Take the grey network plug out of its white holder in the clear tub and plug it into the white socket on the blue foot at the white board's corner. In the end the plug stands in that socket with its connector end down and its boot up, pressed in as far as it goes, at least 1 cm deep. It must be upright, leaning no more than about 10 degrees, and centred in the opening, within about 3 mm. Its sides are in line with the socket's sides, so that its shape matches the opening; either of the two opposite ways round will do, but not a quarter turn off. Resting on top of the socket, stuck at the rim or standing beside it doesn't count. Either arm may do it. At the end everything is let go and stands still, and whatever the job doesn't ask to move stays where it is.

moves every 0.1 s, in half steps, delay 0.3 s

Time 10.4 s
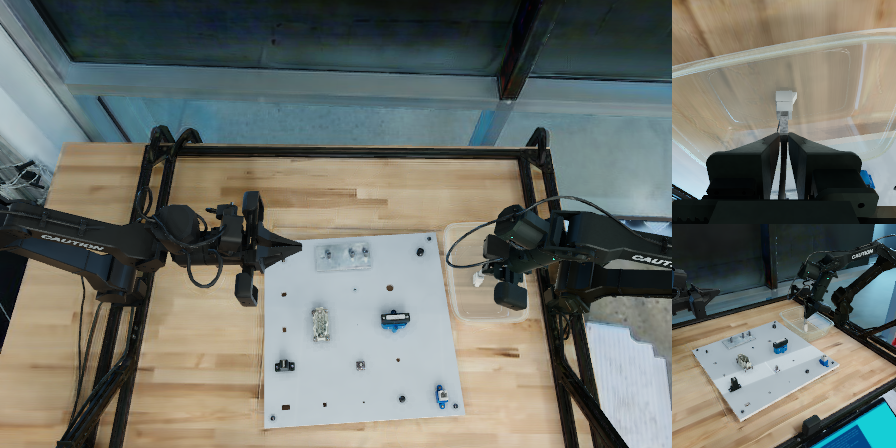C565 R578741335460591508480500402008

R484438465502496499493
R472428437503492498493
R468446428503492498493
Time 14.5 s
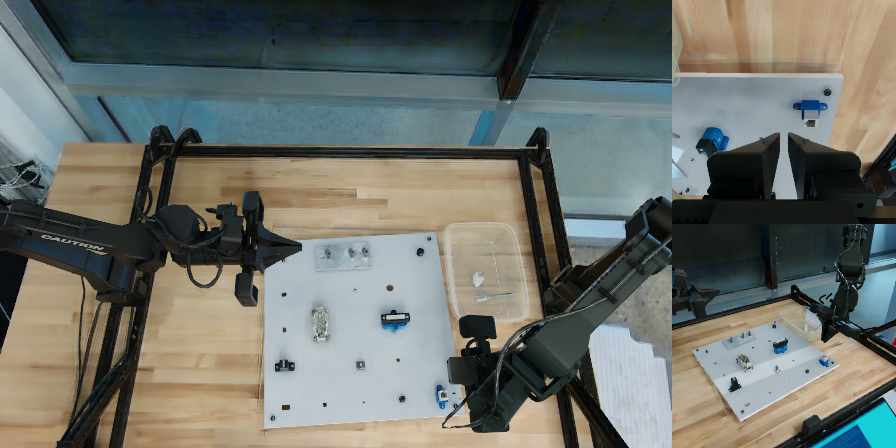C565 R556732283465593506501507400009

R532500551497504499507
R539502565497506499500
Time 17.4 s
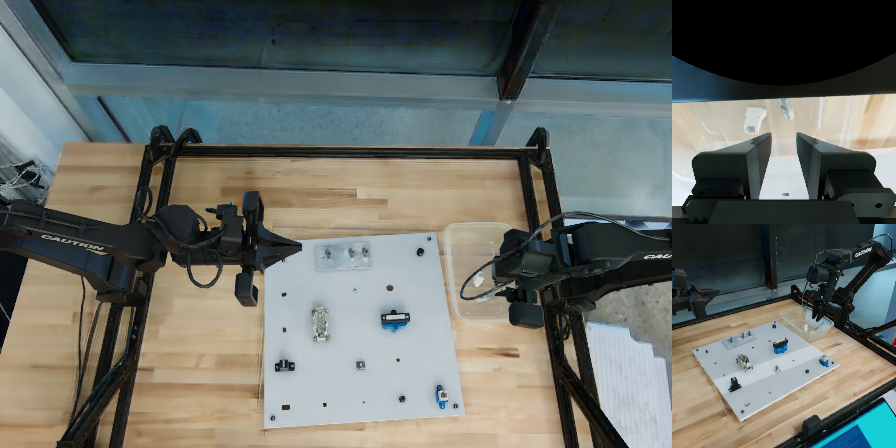C565 R583740325467594503491500400025

R496528498
R498516501
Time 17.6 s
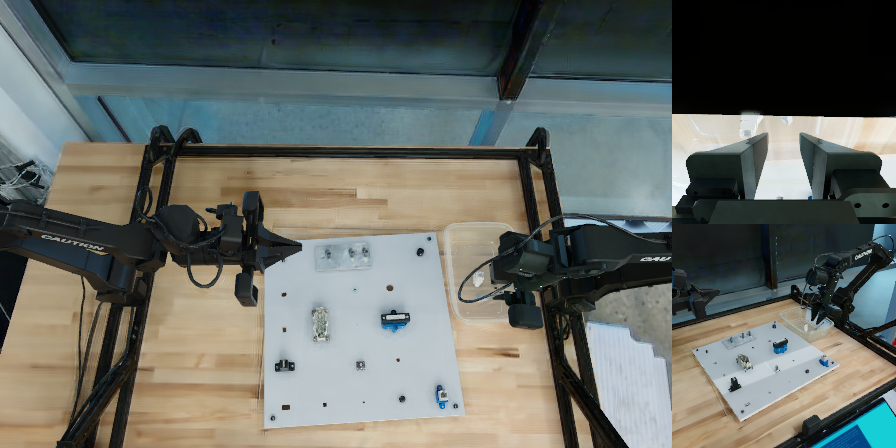C565 R582744325465594501497500400030

R499514498
R500514500
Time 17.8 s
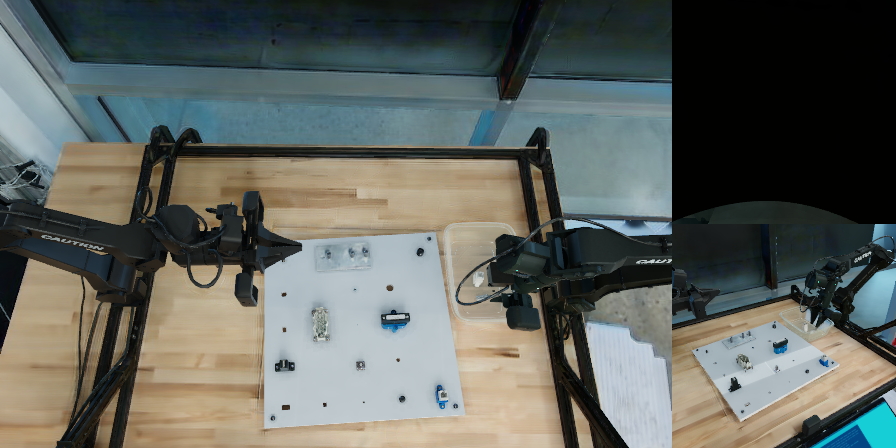C565 R582747325464593500499500400030

R500514500
R500512500
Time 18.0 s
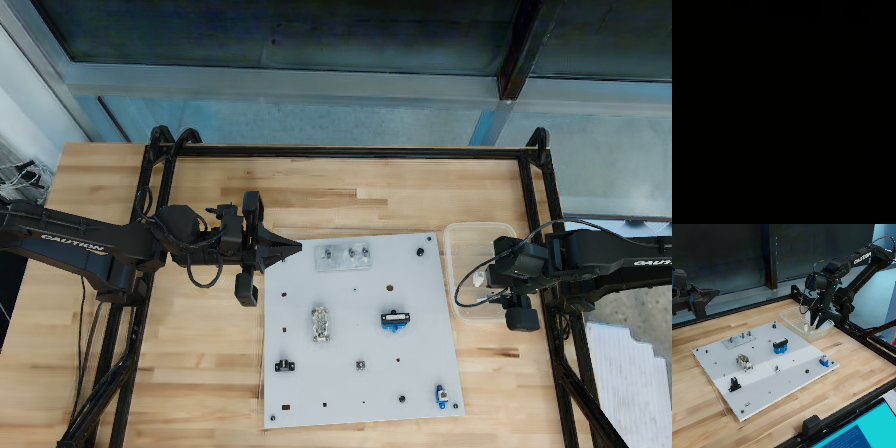C565 R582748325464593499500499400030

R500510500
R500510500
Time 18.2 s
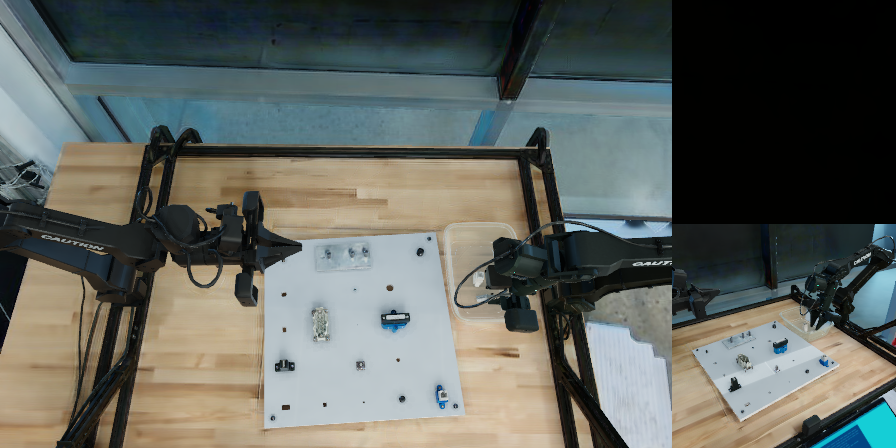C565 R582750325464593499500499400030

R500510500
R498508501
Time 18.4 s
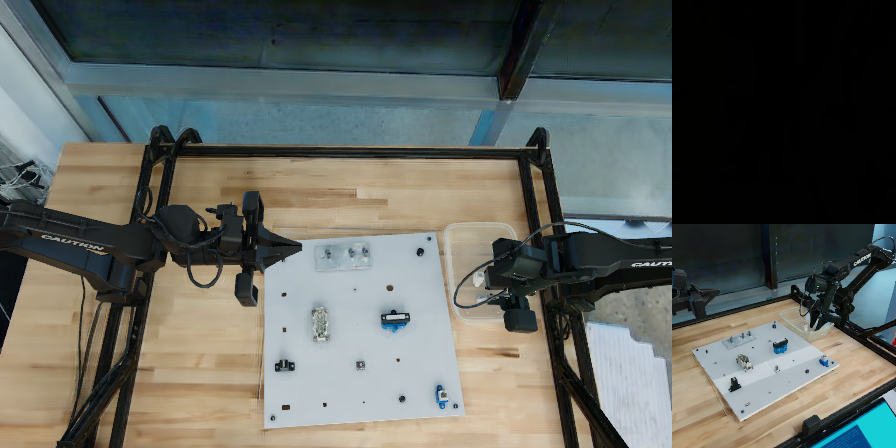C565 R582751325463593499500499400030

R500506500
R500502500500500500470
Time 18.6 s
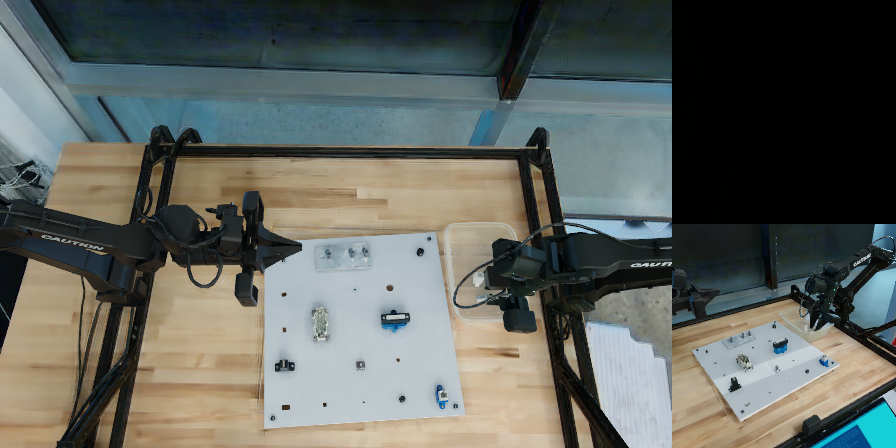C565 R582752325463593500500499400030

R500500500500498500470
R498500501500500500483
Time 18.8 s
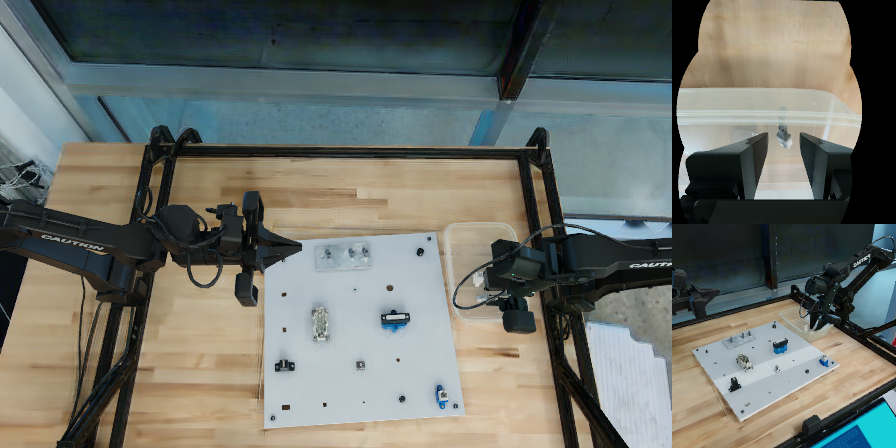C565 R582753325463593500500499400030

R500500500500500500488
R500500500500500500488
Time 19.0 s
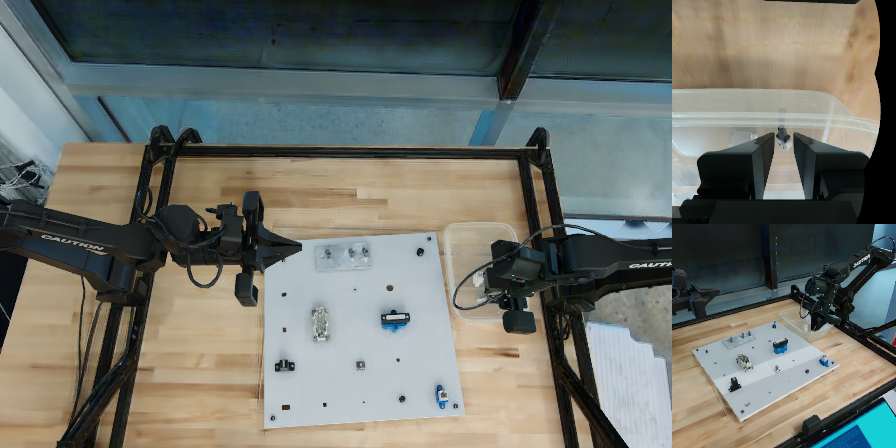C565 R582753325463593499500499400016

R500500500500500500488
hold
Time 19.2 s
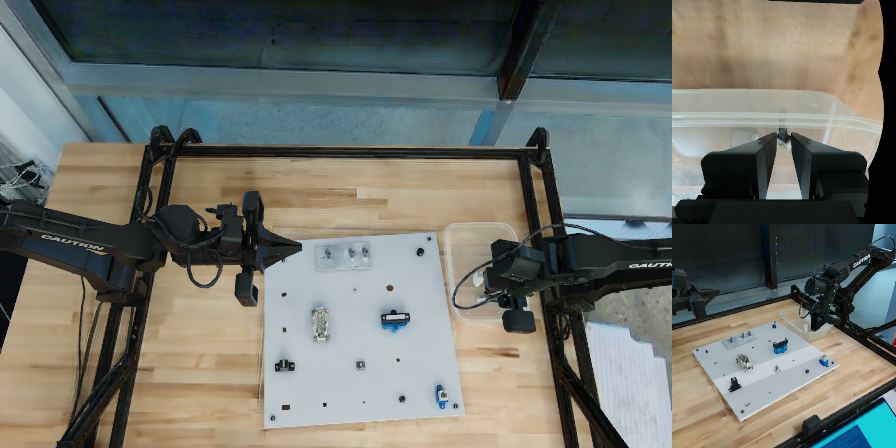C565 R582753325463593499500499400014

hold
hold
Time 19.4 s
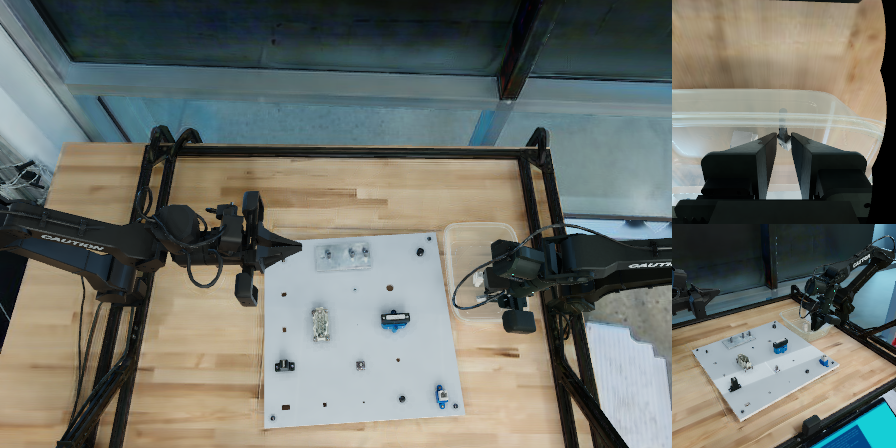C565 R582753325463593499500499400014

hold
R500500500500500500509
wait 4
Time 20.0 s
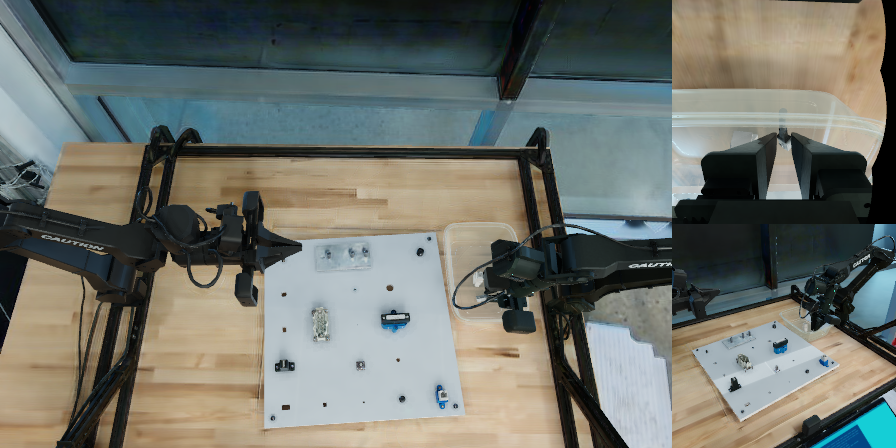C565 R582753325463593499500499400014

R501500502
R499502503
R499504503
R502504503
R502504503
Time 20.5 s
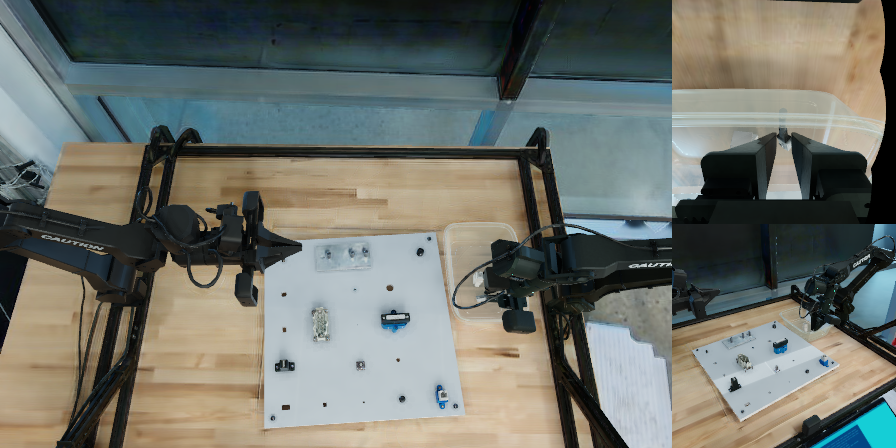C565 R582753325463593499500499400014

R502504503
hold
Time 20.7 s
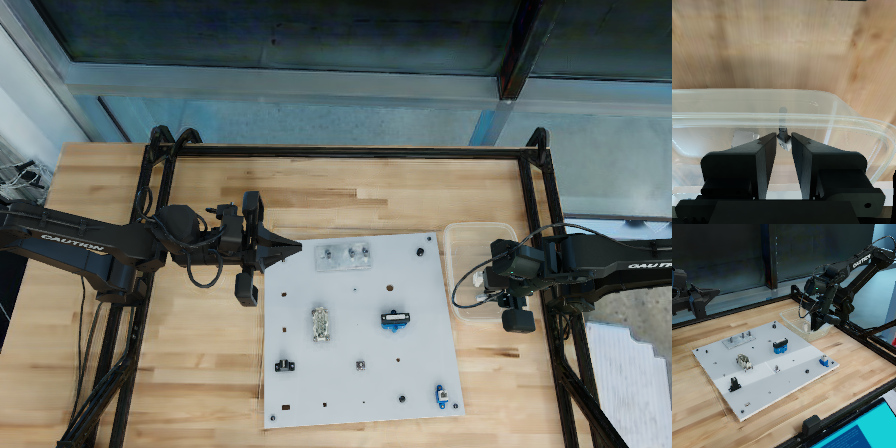C565 R581753325463593499500499400014

hold
R503504501
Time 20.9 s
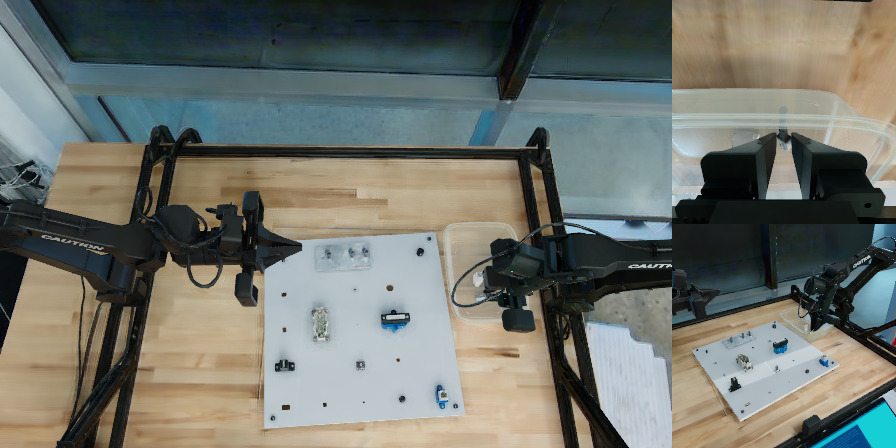C565 R581753325462593499500499400014

R503504501
hold
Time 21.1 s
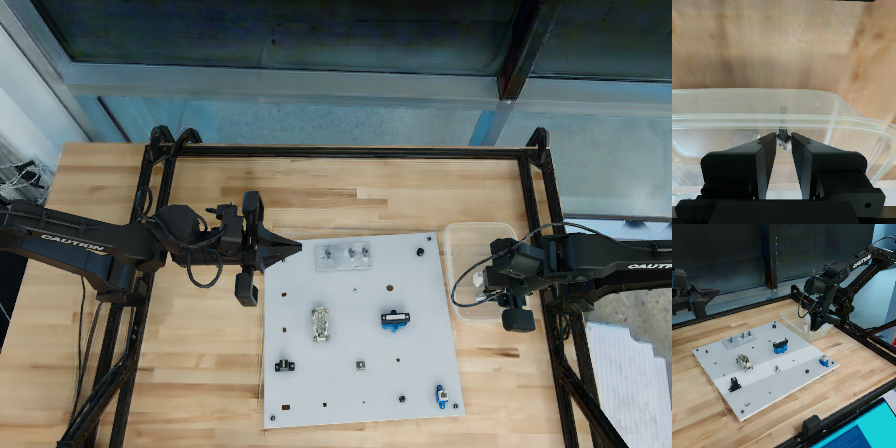C565 R581753325462593499500499400014

R502500499502500499490
hold
R503498501501500497488
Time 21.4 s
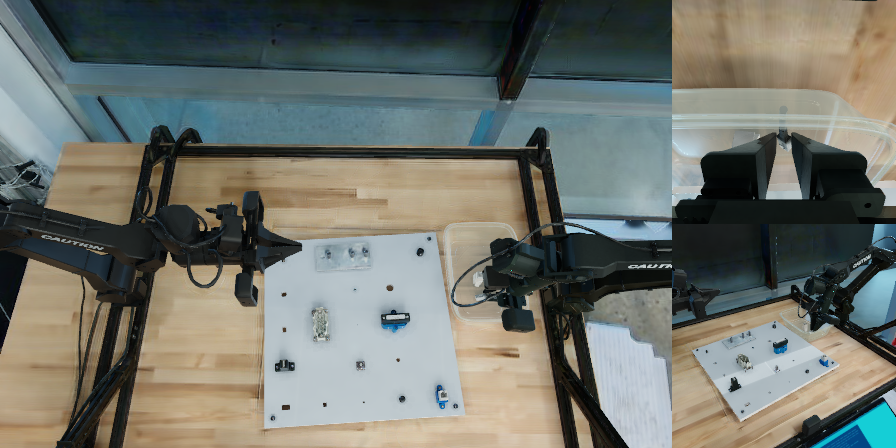C565 R581753325462592499500499400014

R501494502499500498488
R500486500500500500488
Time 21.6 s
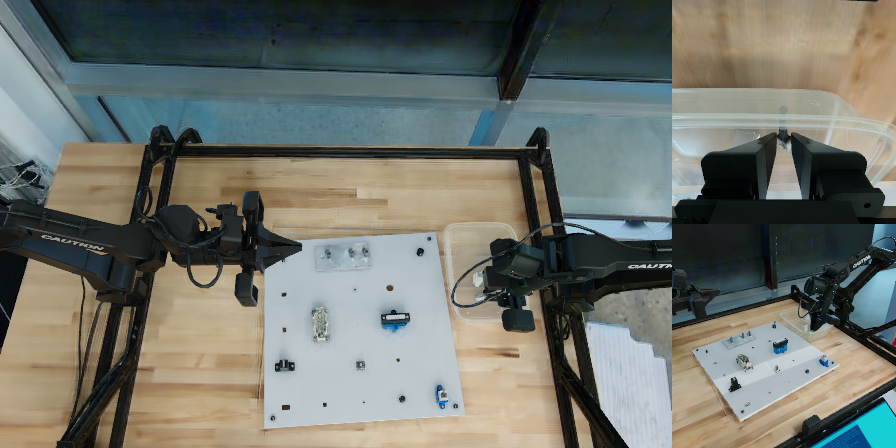C565 R581753325462593499501499400014

R497478499
R494460499
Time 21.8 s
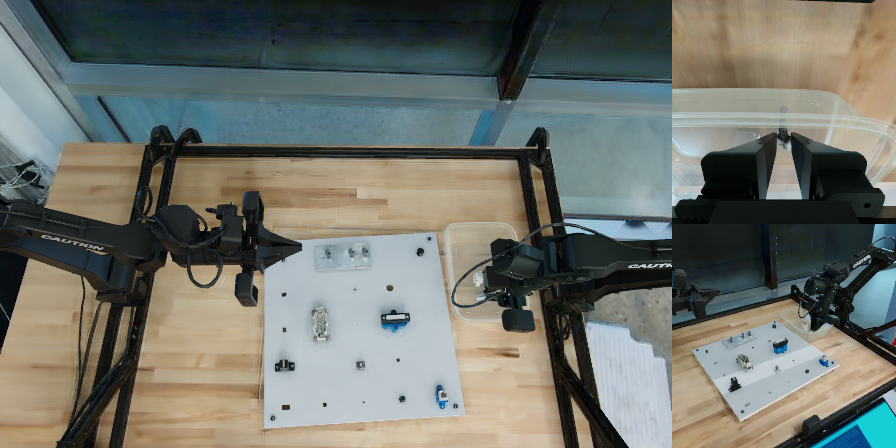C565 R582753326463593500500500400014

R496448501
R496442501
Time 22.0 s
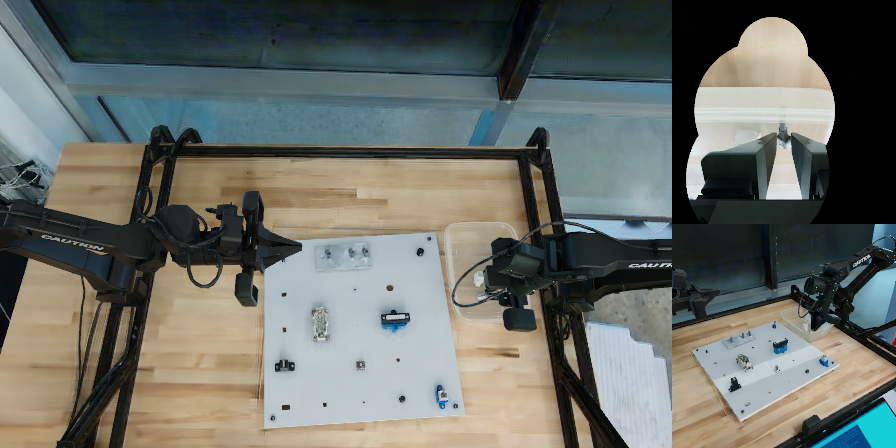C565 R582752325464593499501500400014

R497440499
R497462499
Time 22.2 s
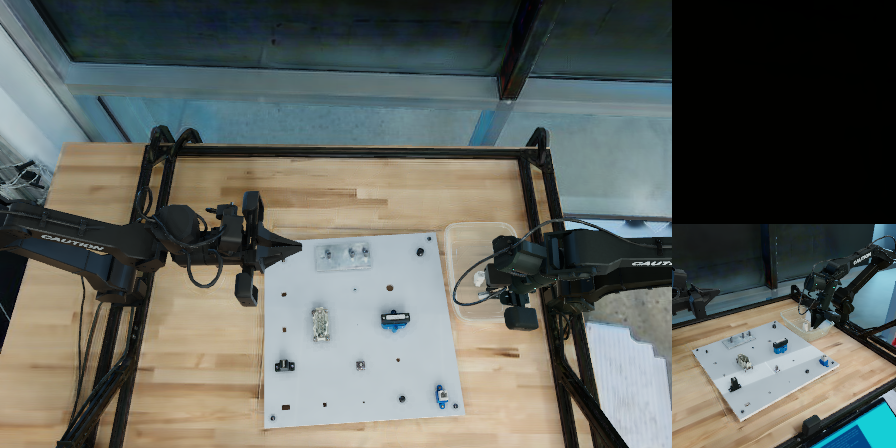C565 R581748325464593499501500400014

R500488500
hold
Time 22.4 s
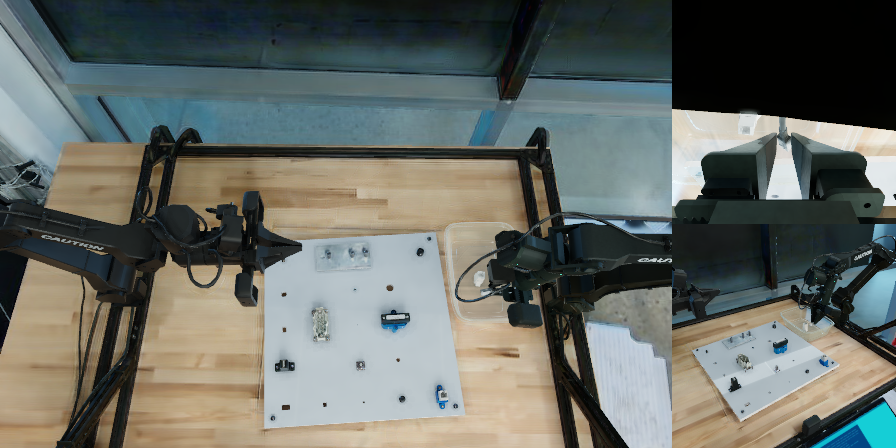C565 R581742325464593499500500400014

hold
hold
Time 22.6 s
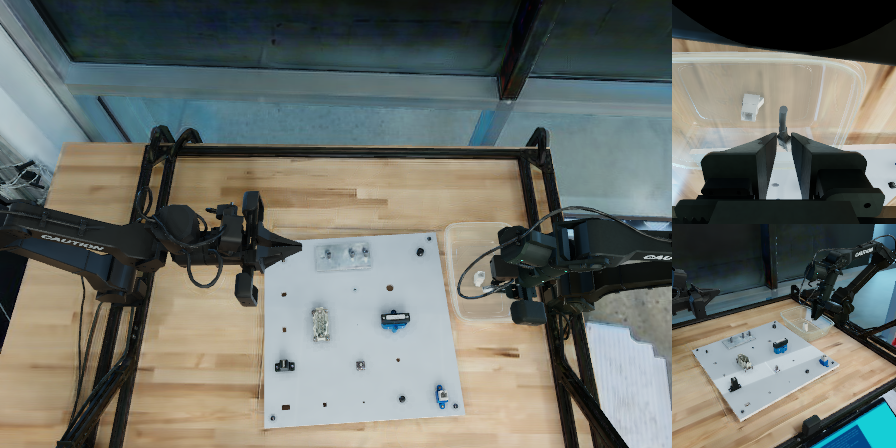C565 R581739325463593499501500400014

hold
R492474491495502503490
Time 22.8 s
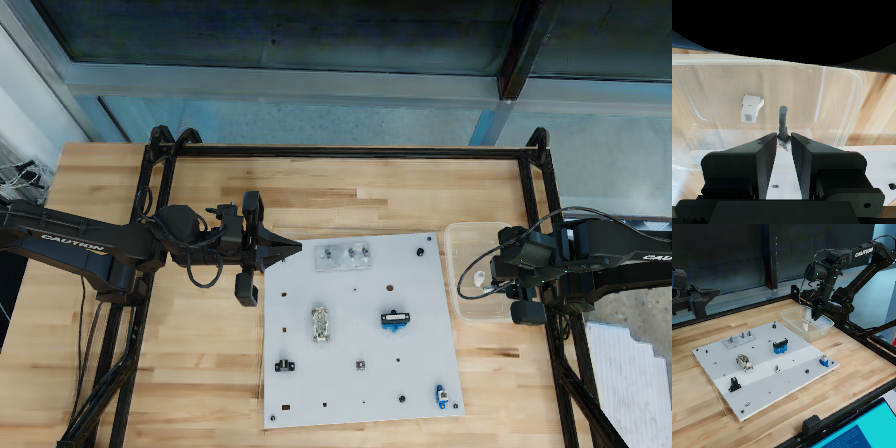C565 R581739325464593499500500400014

R486452483491504504490
R471444464481508511490
R463448448471512517490
R459462439468514517490
